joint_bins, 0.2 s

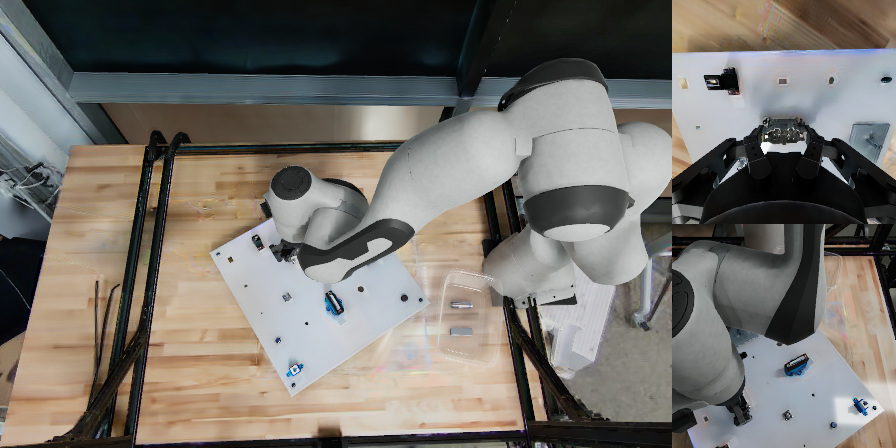R joints 21 20 -25 -132 17 149 -2, 523 -45 73, 0 0 -100, -86 -51 -1, 61. Camera 468 318 1062, -3 -40 -92, -100 3 2

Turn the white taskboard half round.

129 128 127 128 127 128 129 254
